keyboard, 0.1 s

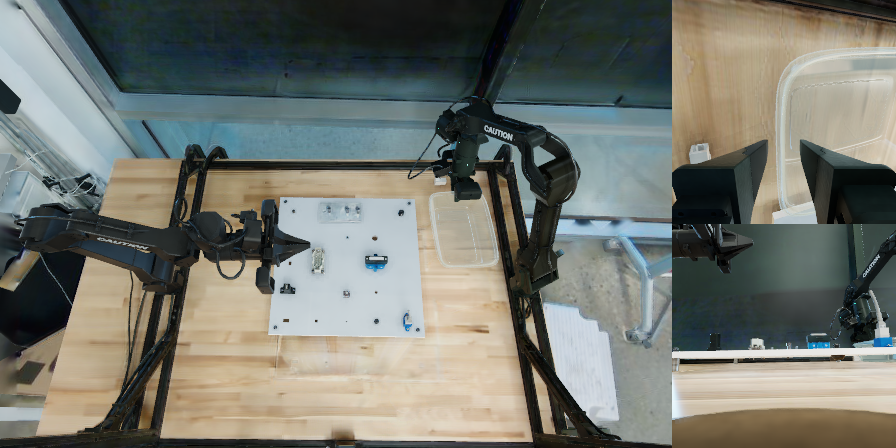R 329 978 549, 1 94 -35, 3 -35 -94, 28. Camera 1031, 0 91 43, 100 0 0

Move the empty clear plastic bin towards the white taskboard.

> r1 x28
